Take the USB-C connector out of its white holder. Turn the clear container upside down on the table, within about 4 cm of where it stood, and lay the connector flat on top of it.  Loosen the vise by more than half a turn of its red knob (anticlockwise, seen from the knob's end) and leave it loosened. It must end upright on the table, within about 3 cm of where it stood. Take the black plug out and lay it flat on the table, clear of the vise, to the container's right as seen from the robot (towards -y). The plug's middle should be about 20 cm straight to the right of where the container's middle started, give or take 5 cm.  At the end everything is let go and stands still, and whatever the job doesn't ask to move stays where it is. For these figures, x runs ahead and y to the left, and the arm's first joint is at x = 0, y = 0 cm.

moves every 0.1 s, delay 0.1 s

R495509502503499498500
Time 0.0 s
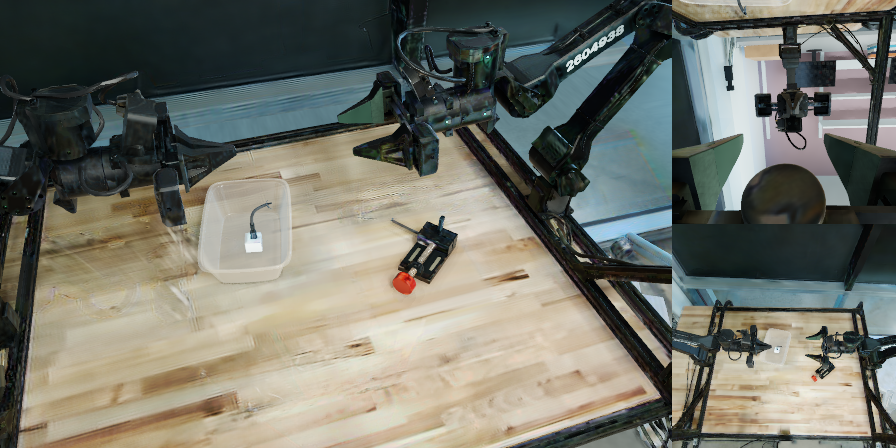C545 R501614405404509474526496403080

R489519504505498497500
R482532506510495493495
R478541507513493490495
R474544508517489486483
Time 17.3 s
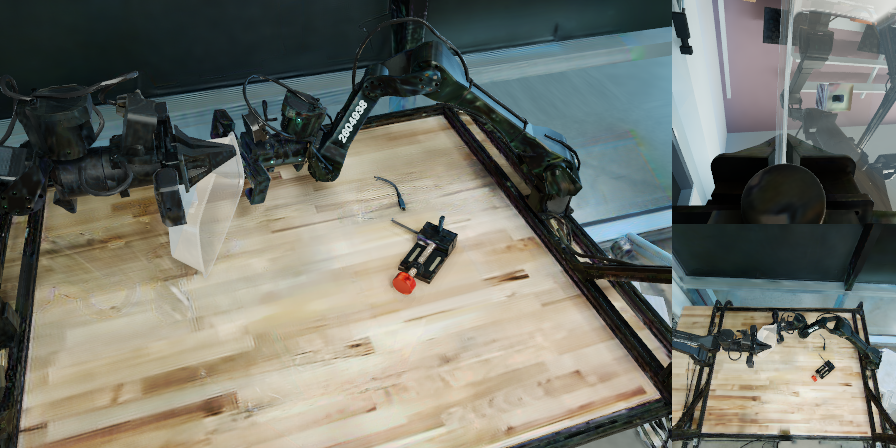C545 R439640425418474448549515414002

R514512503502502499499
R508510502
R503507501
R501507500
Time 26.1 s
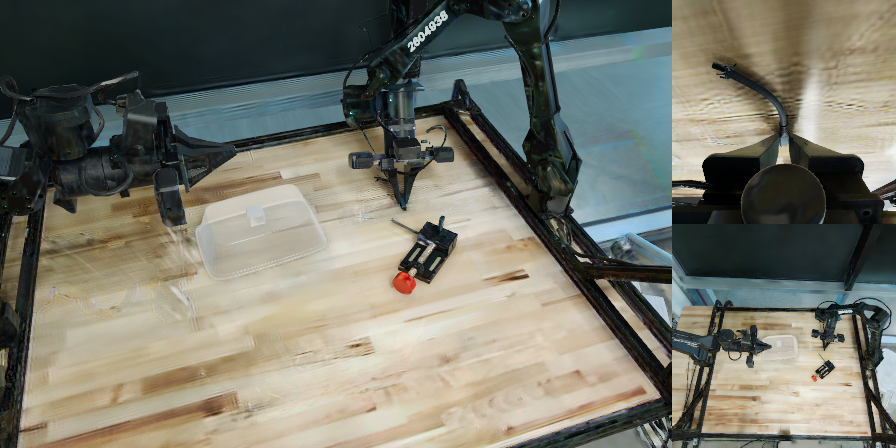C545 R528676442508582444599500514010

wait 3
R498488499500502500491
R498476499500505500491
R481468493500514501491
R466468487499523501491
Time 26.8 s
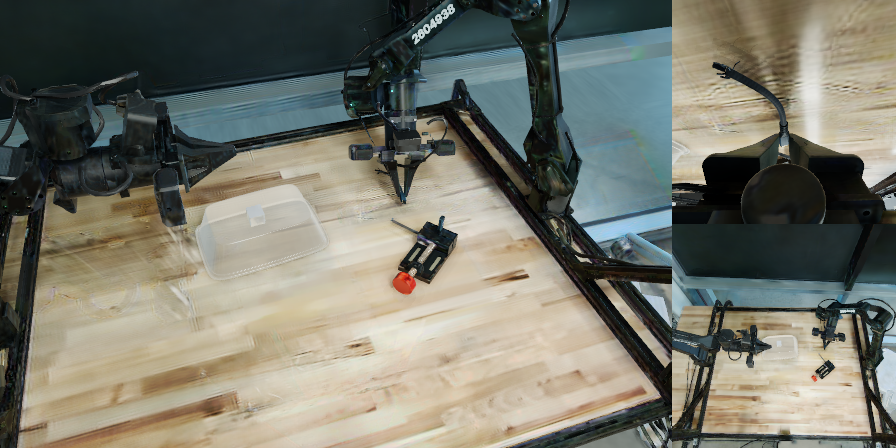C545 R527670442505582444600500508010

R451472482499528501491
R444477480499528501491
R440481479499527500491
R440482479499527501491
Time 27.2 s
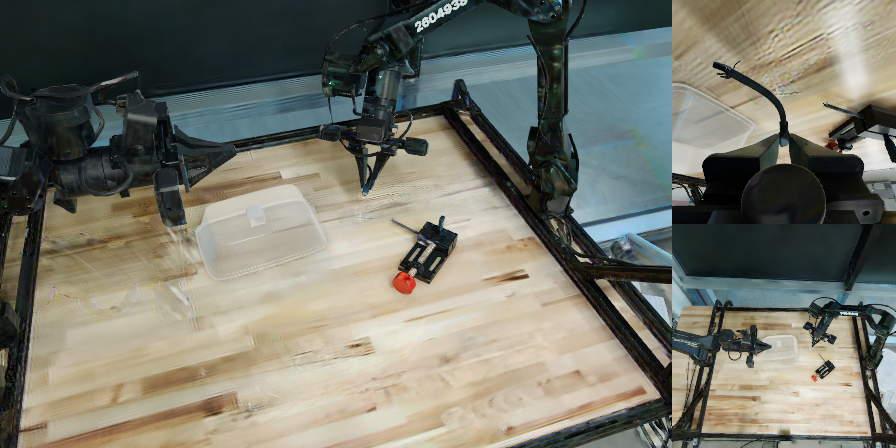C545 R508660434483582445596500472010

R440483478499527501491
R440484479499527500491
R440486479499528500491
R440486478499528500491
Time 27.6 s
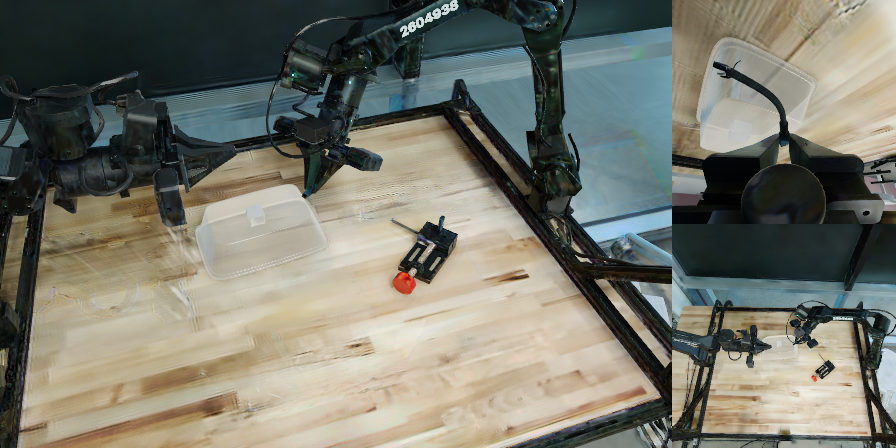C545 R485654425464581455578500438010

R444492481499528501491
R448497483499528501491
R466510489499523500491
R481517495500517500491
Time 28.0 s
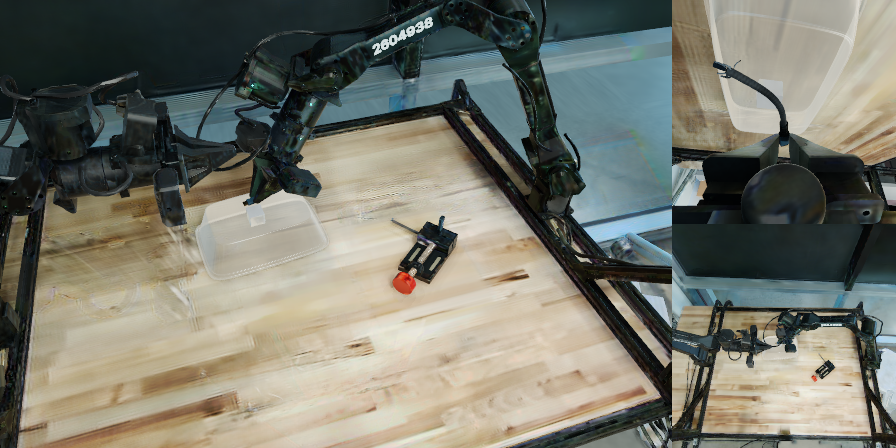C545 R464652416449581471550500413010

R493520499500508500491
R498518499
R500510499500500500521
R500503499500499500521
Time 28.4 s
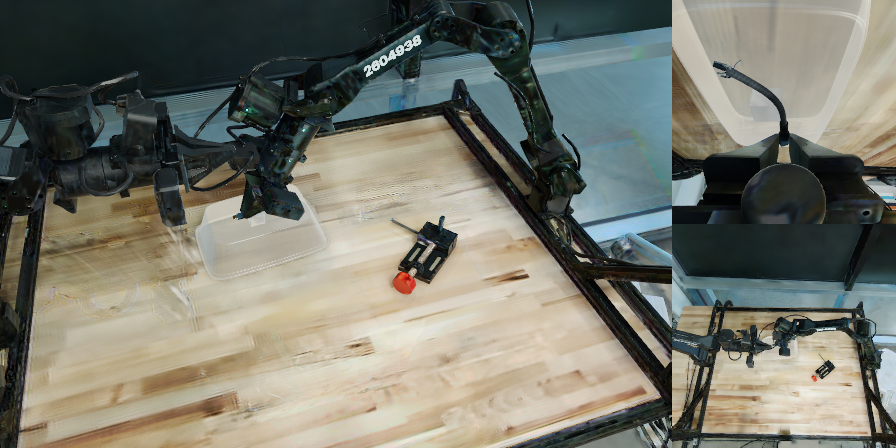C545 R461660415446581477540500408011

R499500499500500500516
hold
hold
hold
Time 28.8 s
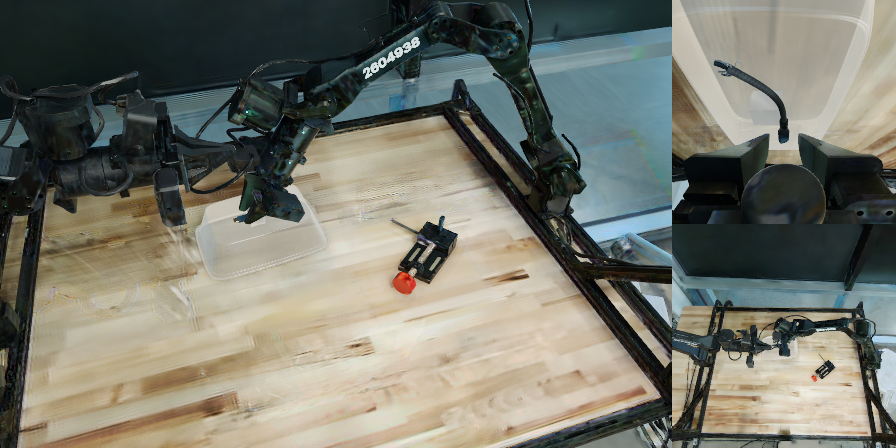C545 R461660415446581477540500408029

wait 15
R502489501
R503479501
R514473499501494497500
R524474495502488494500
R539490488503482490509
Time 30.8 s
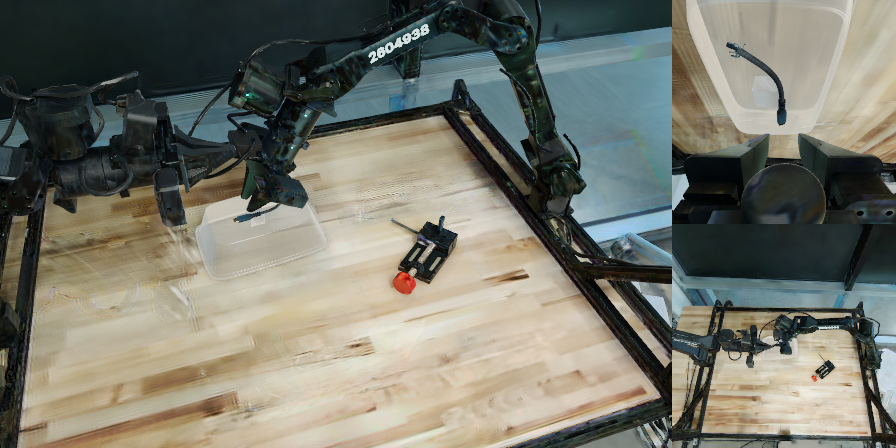C545 R465652415450583475544500410029

R550504482503481489509
R557516479503482489510
R557518479502483491505
R555517480502485492506
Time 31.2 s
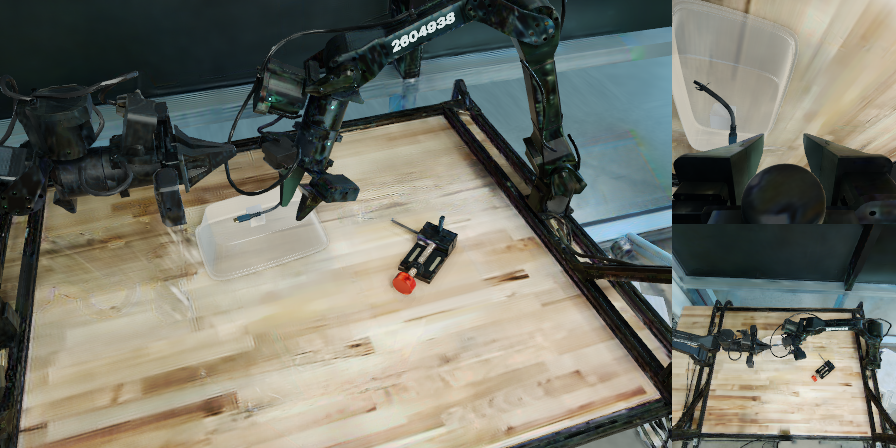C545 R484653409469590468565495424040

R556517479502486492500
R555513478502488493500
R556512479501489494500
R552508481501491495500
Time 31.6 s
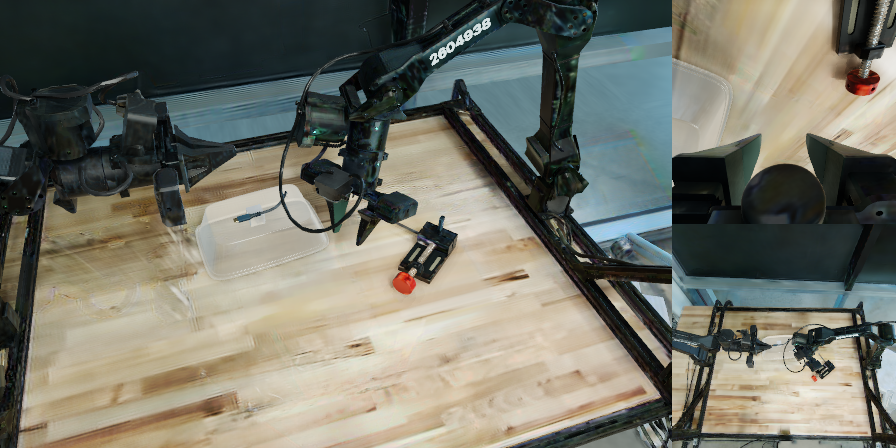C545 R506658401485593466577490437045

R549505482501492496500
R539502485501495497500
R530501489500497498500
R515500495
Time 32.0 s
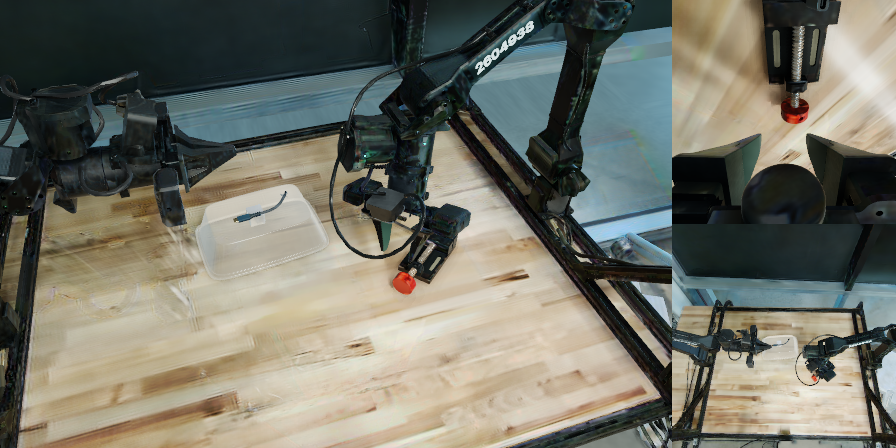C545 R524659394492594466582486445045

R505500499
hold
hold
R501503498504500505500
R502505497507500511500
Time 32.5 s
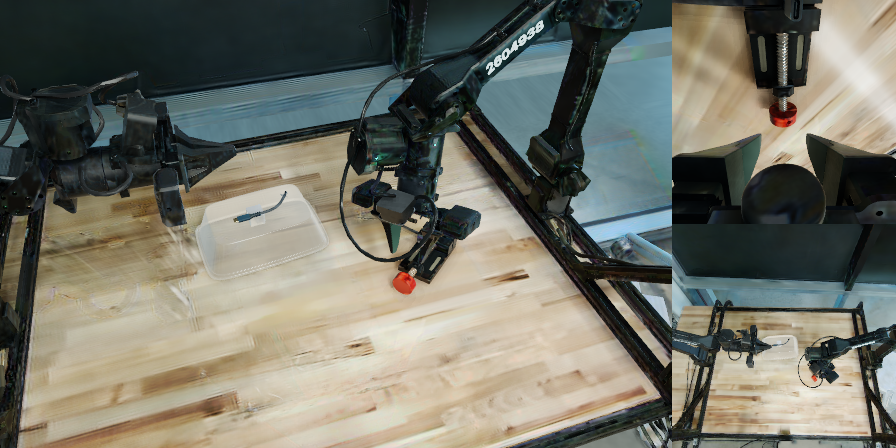C545 R526659393492594466582487445045

R502509495513500518500
R502511496516501523500
R503512494518501526500
R504513495520501528500
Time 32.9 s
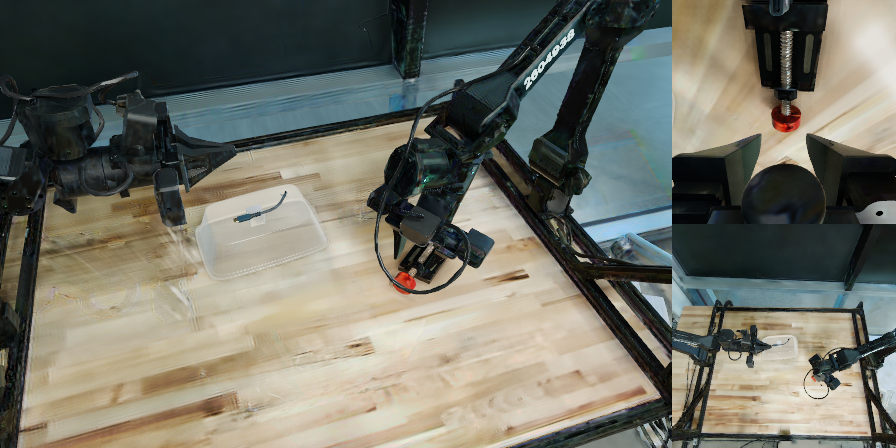C545 R527663391468593483582518446045

R502511495517501525500
R500511496514501521500
R494514499508501512500
R490515500504500506500
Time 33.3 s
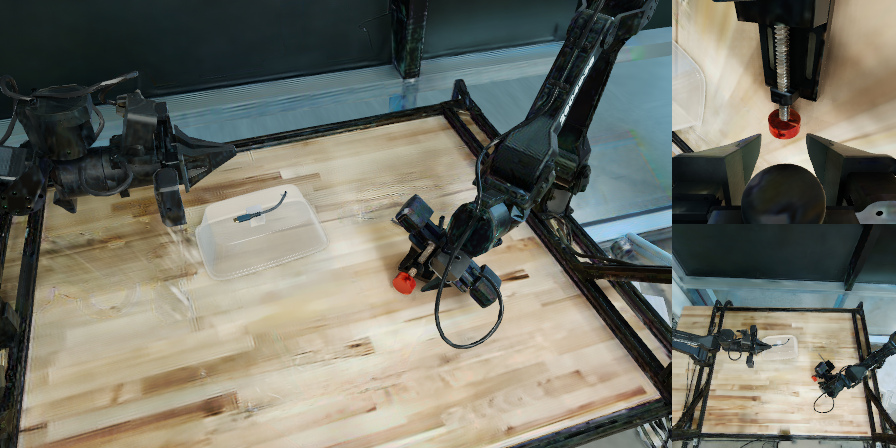C545 R527668389440580502570554453045

R493510501502500501477
R498504500501500500477
R500501500500500500486
R501501500500500500489
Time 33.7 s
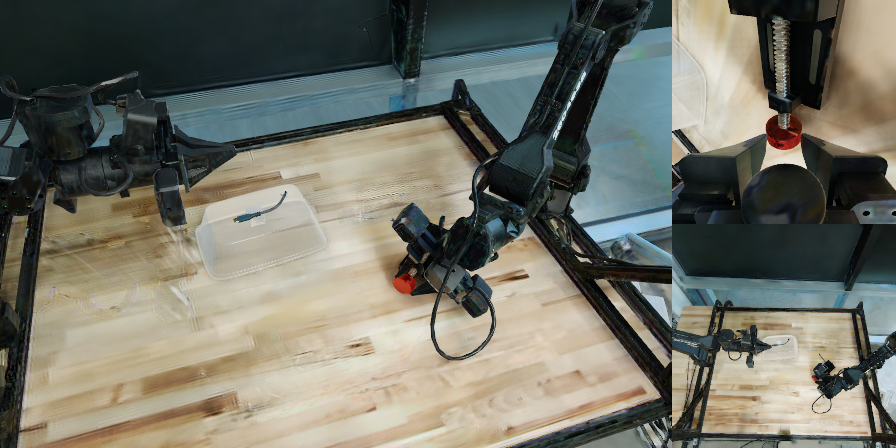C545 R525671389437578504568557454034

R501501500500500500489
R501501500500500500489
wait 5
R500500500490499485490
R500501501480499471490
R500499499474500464490
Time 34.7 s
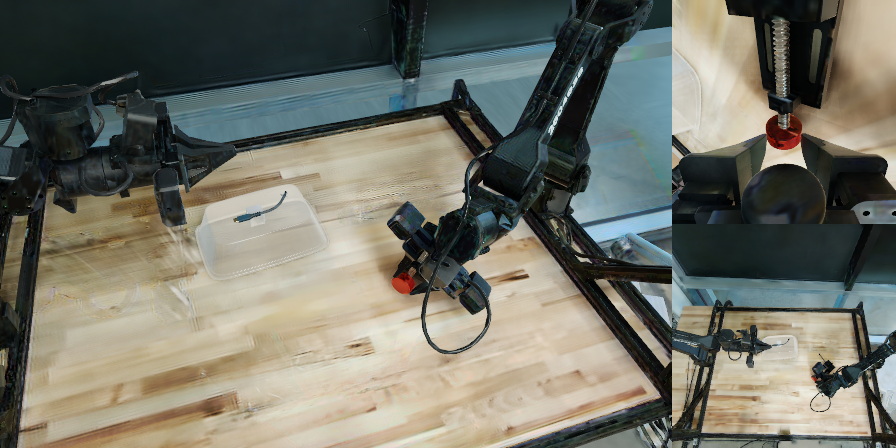C545 R525671390447585497574545449034

R502500499475499464490
R501501500475499464490
R502501499475499464490
R502501500475499464490
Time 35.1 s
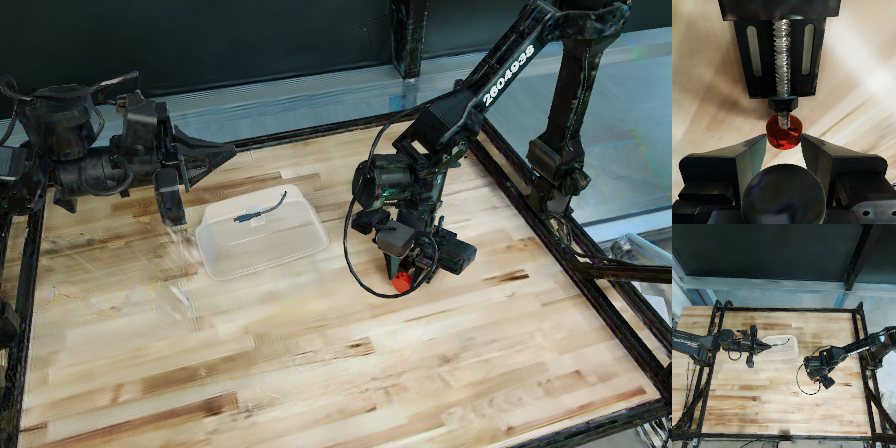C545 R524671390493593465581485444034

R502500500475499464490
R501500500485499479514
R502500499495499493511
R499501499510500515508
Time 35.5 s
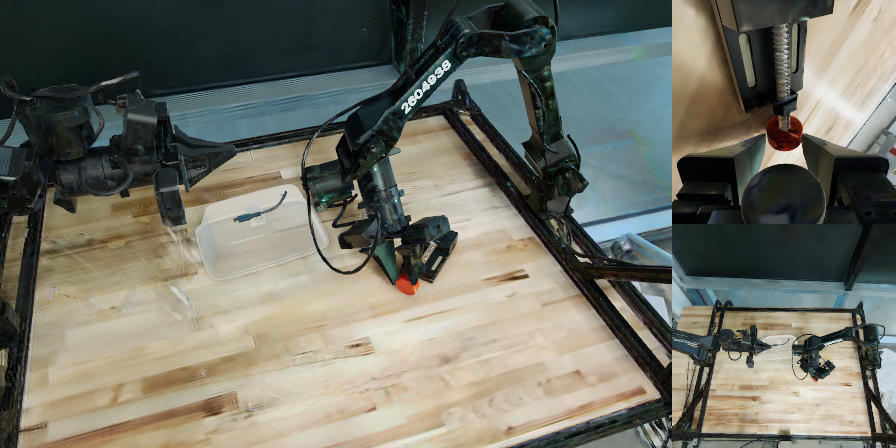C545 R526671390527577442568442455039

R498500500520501529500
R497500500525501536500
R496499501525501537500
R498499500525500537500
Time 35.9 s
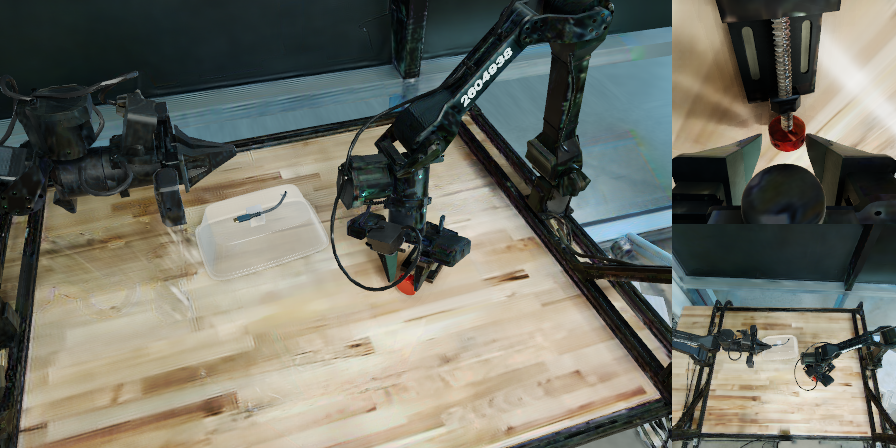C545 R526671389495593465582484445043

R498498500525501536500
R498498501525501536500
R499498501524501536500
R499498500514501522500
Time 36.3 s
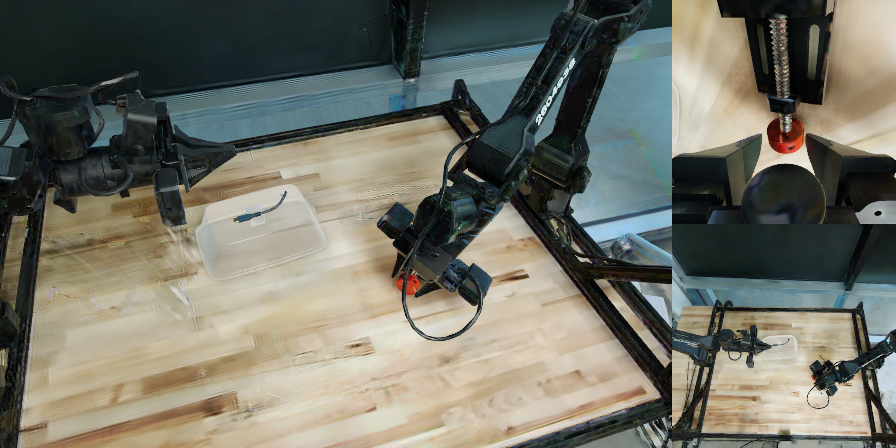C545 R525672389448586497575543450043

R499499500505500507500
R498499500500500500478
R499499499500500500478
R499499499490500487486
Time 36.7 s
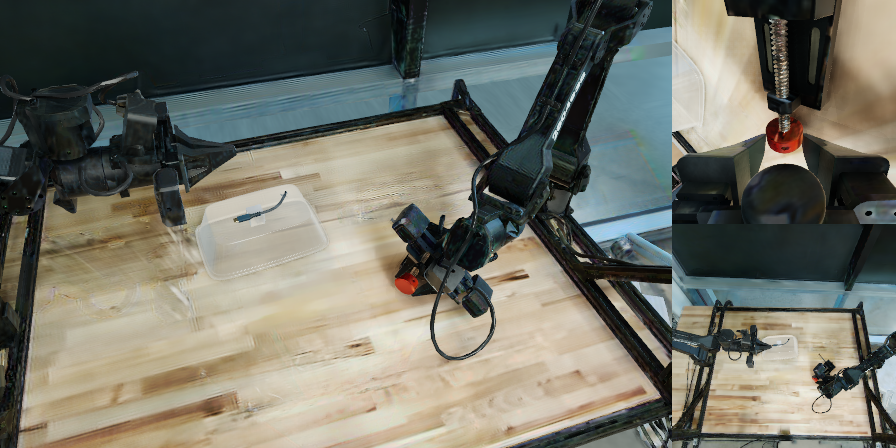C545 R525671390438578504569557454035

R499499499480500472488
R500499498474499465488
R501499498474499465488
R500499499474499464490
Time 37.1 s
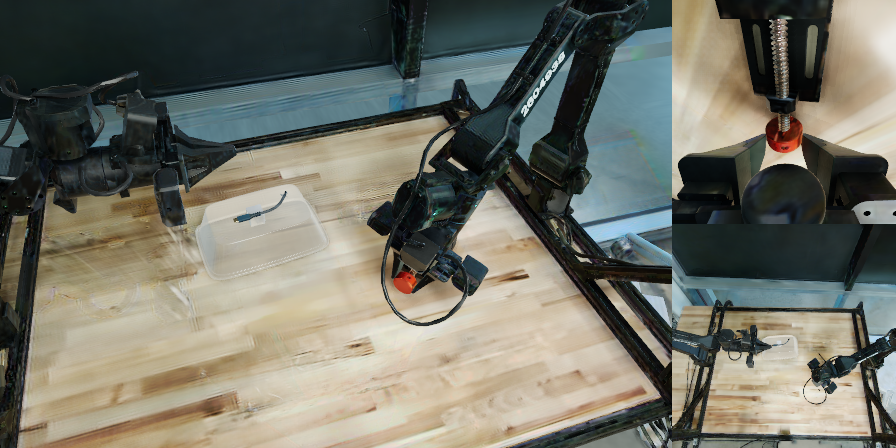C545 R525671390470594482581516444035

R500498499474499464490
R501499499474499464490
R500499499475499465490
R501499499485500479514
